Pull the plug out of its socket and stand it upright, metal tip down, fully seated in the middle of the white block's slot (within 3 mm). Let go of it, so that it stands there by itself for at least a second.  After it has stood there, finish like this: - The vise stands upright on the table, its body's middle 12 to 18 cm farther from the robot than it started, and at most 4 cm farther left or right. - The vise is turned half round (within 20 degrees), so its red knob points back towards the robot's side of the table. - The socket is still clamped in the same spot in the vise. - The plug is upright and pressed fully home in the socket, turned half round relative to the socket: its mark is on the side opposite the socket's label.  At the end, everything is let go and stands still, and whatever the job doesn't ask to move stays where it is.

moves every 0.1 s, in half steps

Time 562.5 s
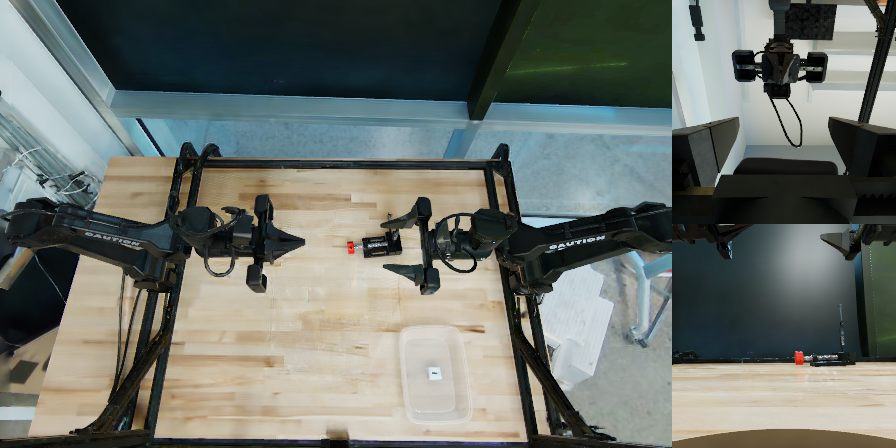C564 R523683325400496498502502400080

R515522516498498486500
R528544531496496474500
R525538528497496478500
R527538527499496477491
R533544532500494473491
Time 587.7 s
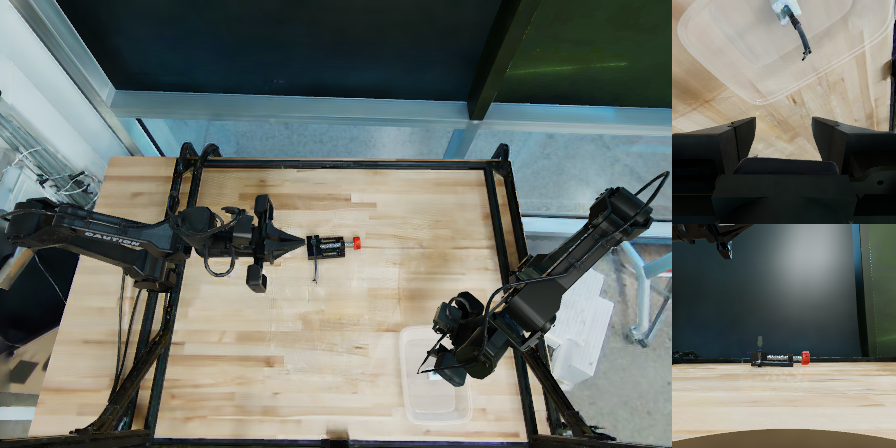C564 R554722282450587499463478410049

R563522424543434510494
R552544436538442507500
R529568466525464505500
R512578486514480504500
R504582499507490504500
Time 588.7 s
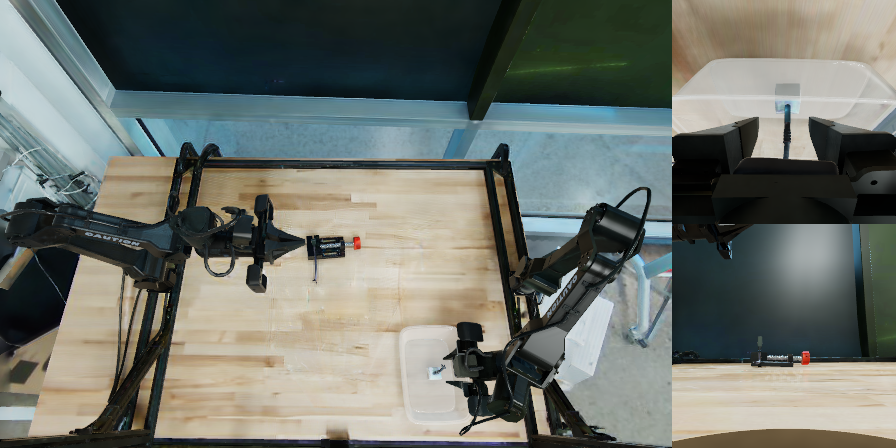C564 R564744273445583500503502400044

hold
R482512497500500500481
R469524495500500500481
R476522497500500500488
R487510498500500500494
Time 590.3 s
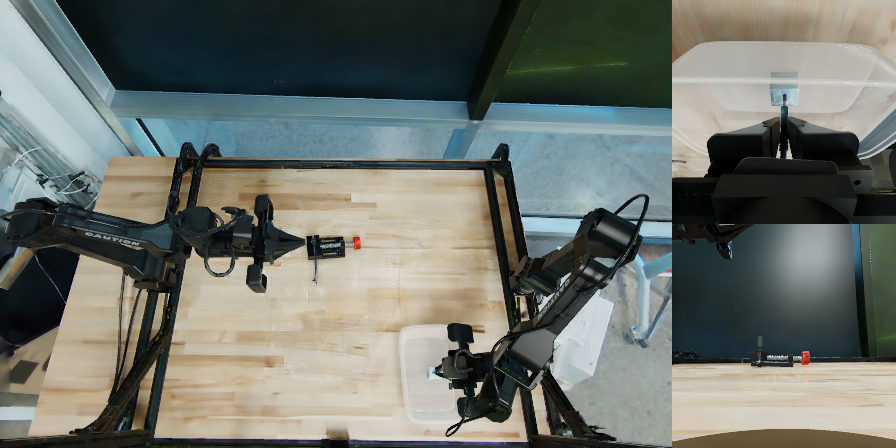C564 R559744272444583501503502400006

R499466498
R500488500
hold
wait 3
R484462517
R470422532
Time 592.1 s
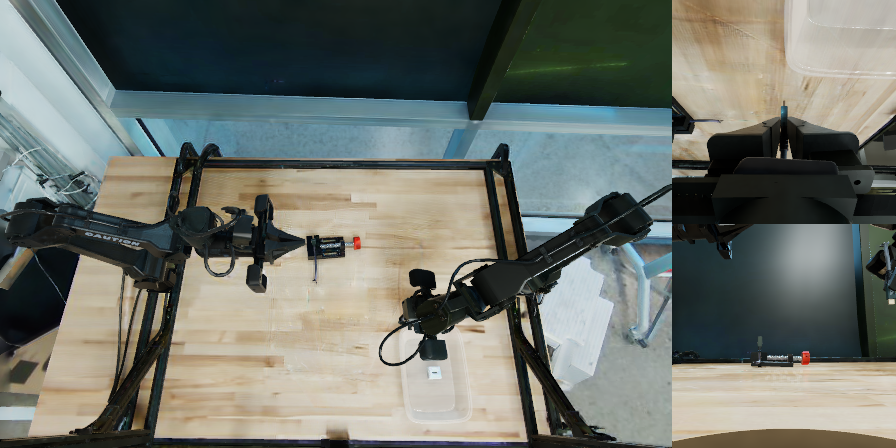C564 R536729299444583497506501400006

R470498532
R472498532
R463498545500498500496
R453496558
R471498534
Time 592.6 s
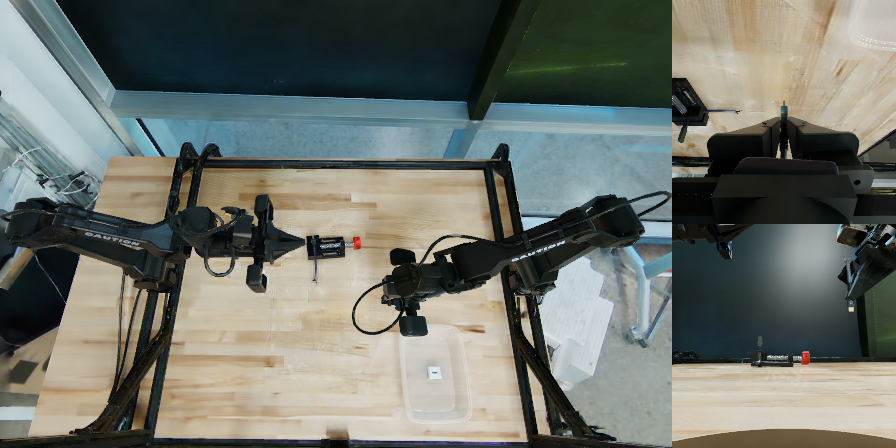C564 R528728310444583496508500400006

R470498532500496500496
R461498543
R451496559499498502495
R473498533
R471496534500498500495
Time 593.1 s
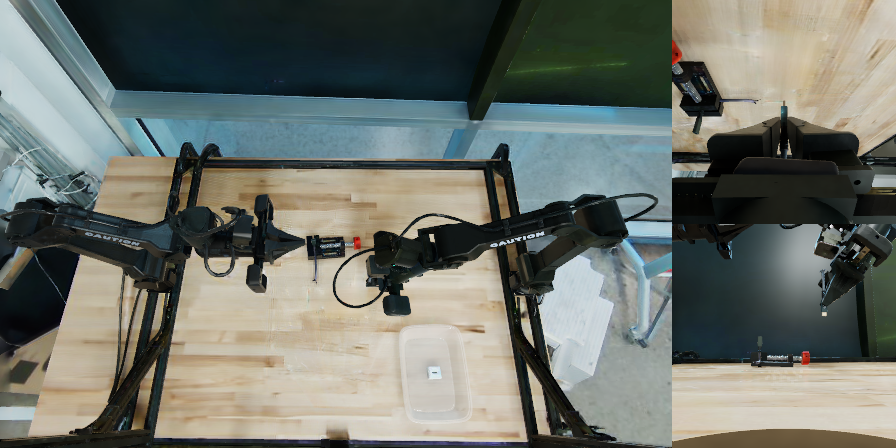C564 R519728319444583494509499400006

R462498545502496499496
R452496561
R471498534
R470498532498496501496
R463498545
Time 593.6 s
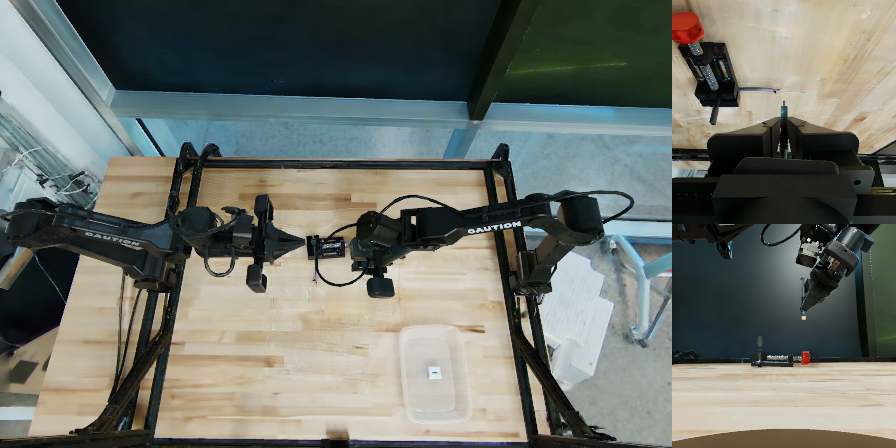C564 R510728330444582493511499401006

R453498558
R471496536
R471498534500498500495
R462498545
R453498558500496500496
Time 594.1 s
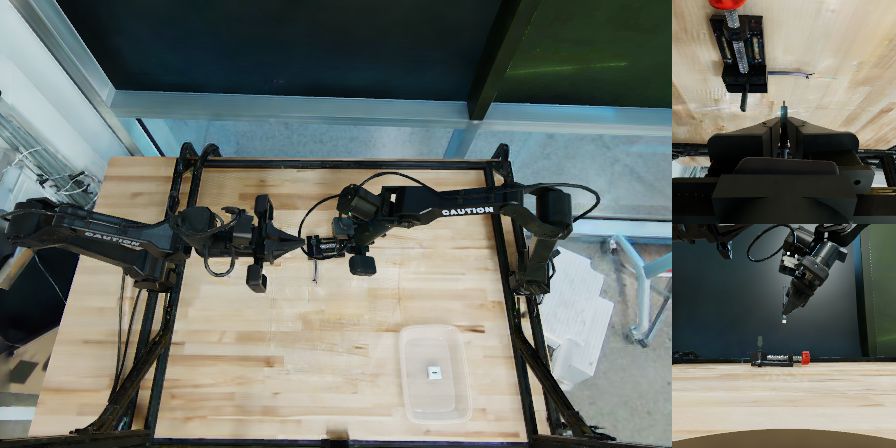C564 R500727342444582492512498401006

R473500535
R472500525
R469502528
R466500531501498502496
R474504525
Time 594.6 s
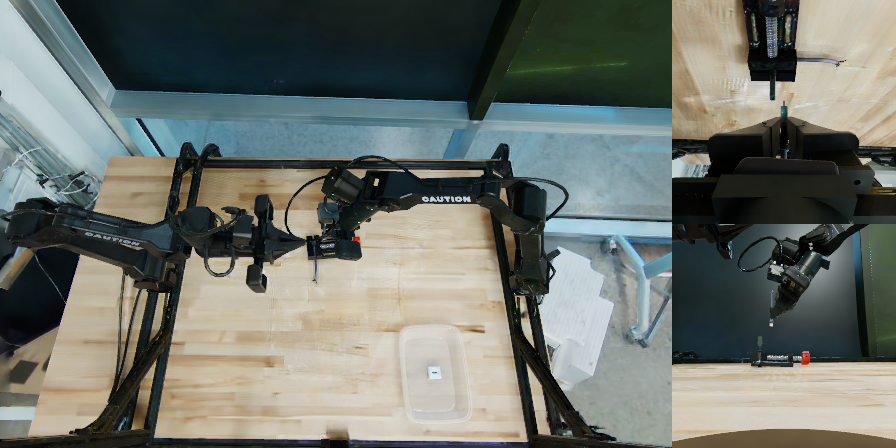C564 R494727349444582491514498401006

R482504516
R483504507
R484506501
R485508500
R488506502
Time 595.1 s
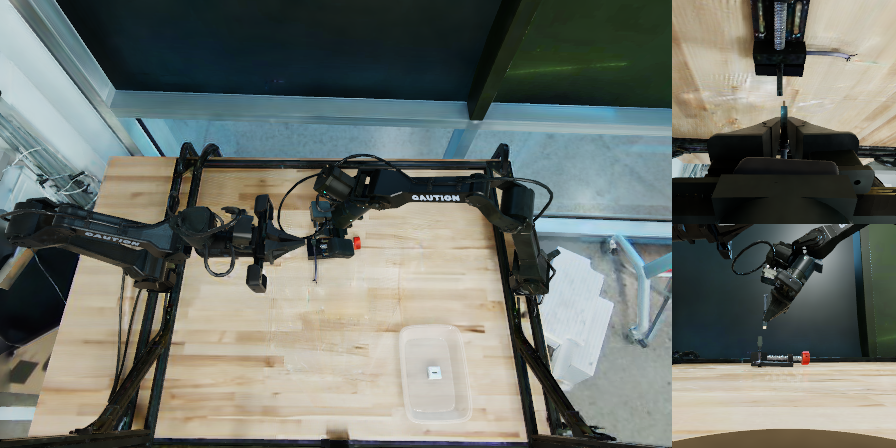C564 R489729351443582490515498401006

R488504502
R488506502
R490506501
R492504500
R496504501
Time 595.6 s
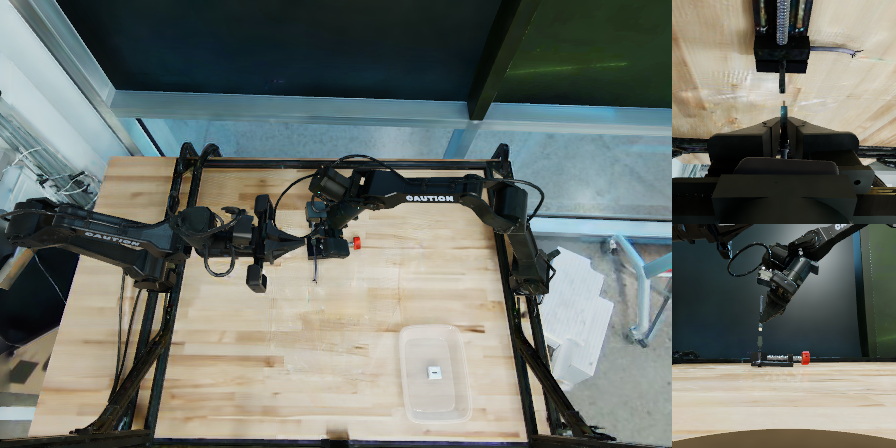C564 R487730351443582490515498401006

hold
hold
hold
R498506501
R499512502
R499512502
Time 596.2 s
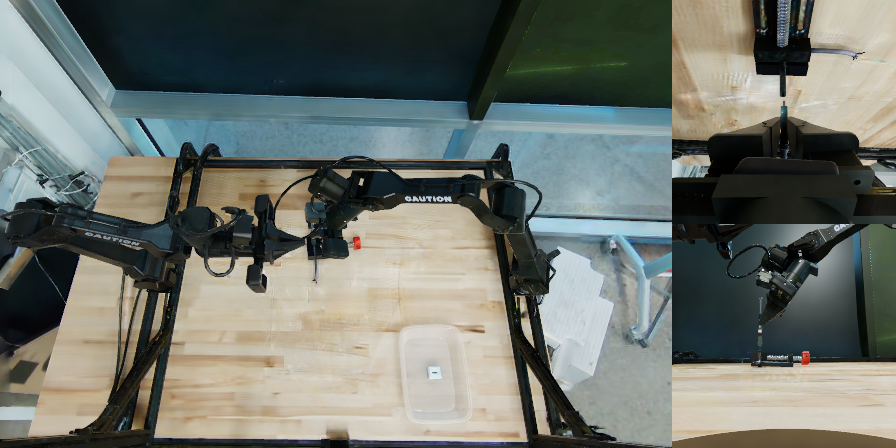C564 R486731351444582490515498401006

R500506500
R500506500
R500510500
R500512500
R500512500
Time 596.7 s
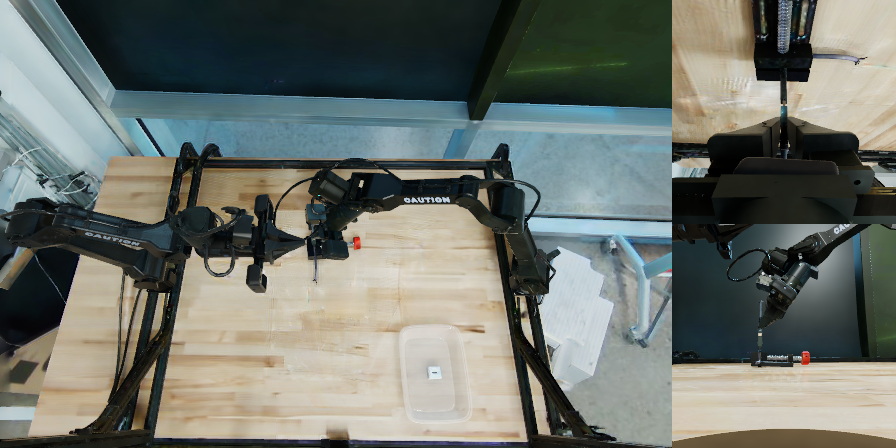C564 R486733351444582490515498401006

R500512500
R500514500
R502514499
R502516499
R500510500
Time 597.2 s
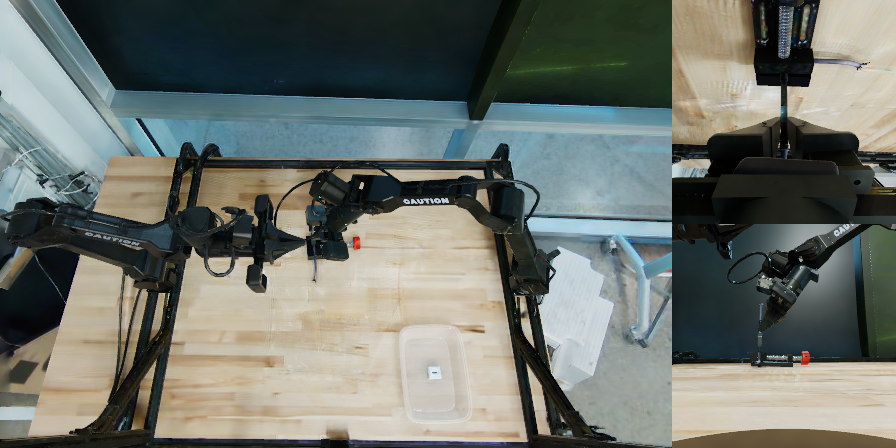C564 R486735351443581490515499401006

R500506500
R502506499
R502506499
R502506499
R502506499
R502506501
R502504499
hold
R501502502500498500527
R501504502499498498527
R502504501499500498521
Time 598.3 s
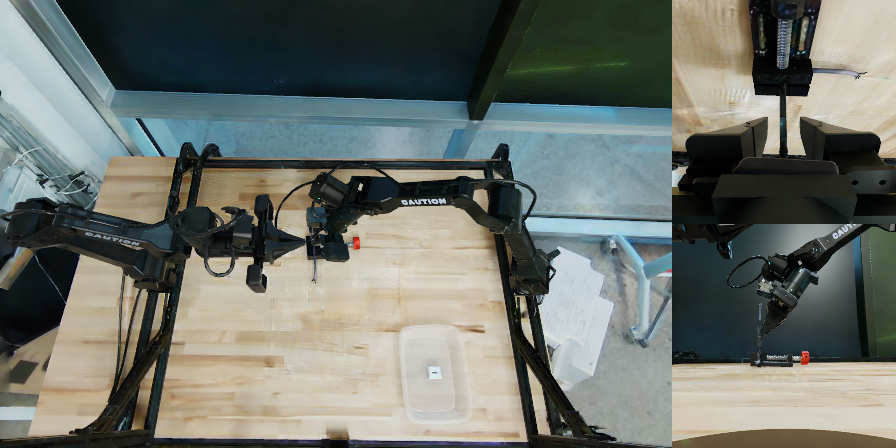C564 R487737351445583490515498401030

R498492499
R498494501
hold
hold
R524478503
R549458508
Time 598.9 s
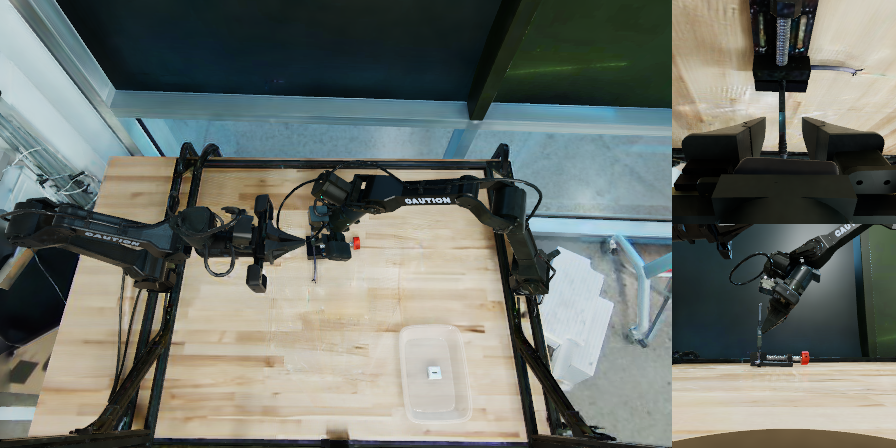C564 R489734351444582490515498401032

R562450510
R562450510
R537472505
R513492500
hold
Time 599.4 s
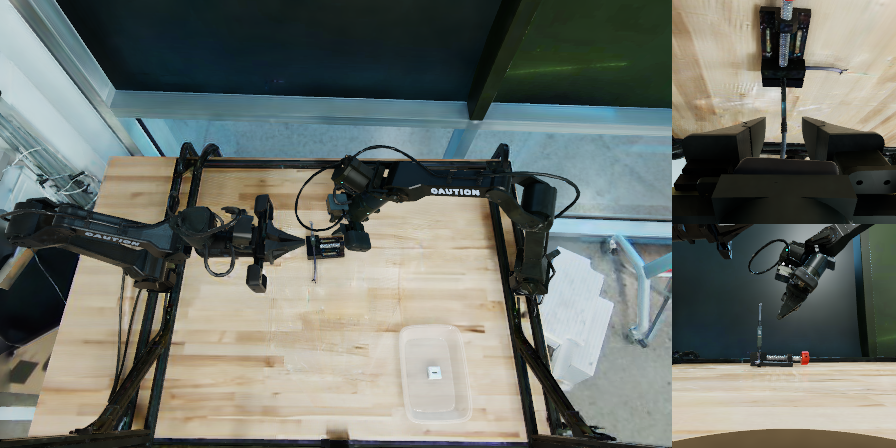C564 R499726353444582490515498401032

hold
hold
hold
hold
hold
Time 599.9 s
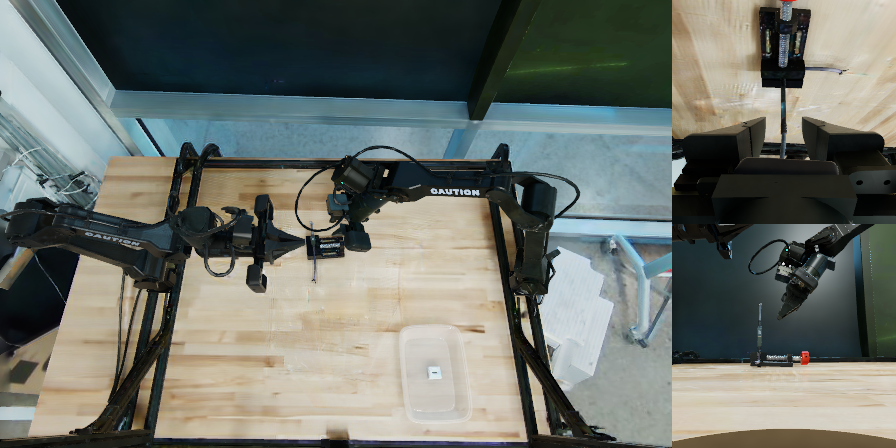C564 R499726353444582490515498401032

hold
hold
hold
hold
hold
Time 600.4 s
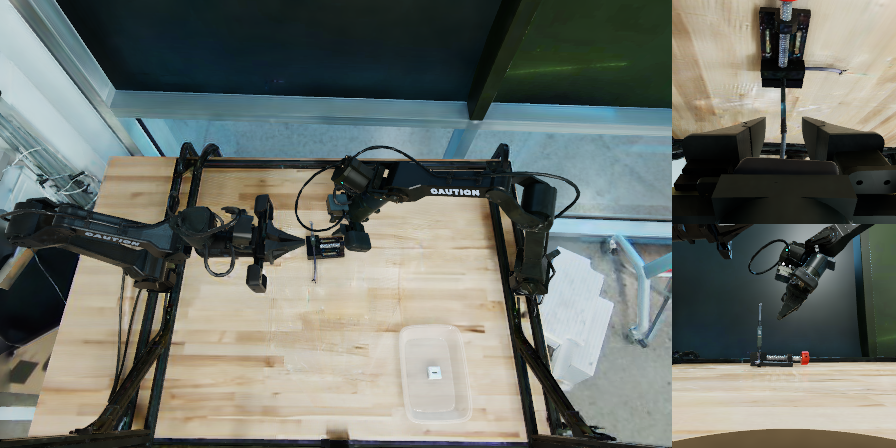C564 R499726353444582490515498401032

hold
hold
hold
hold
hold
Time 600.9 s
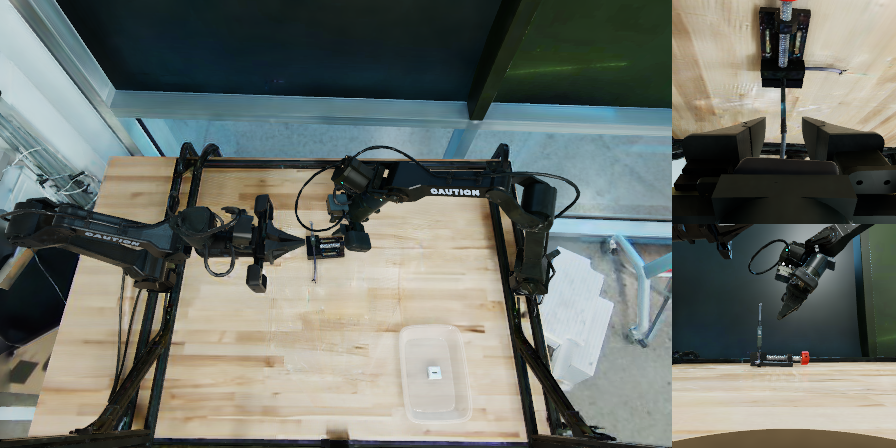C564 R499726353444582490515498401032

done
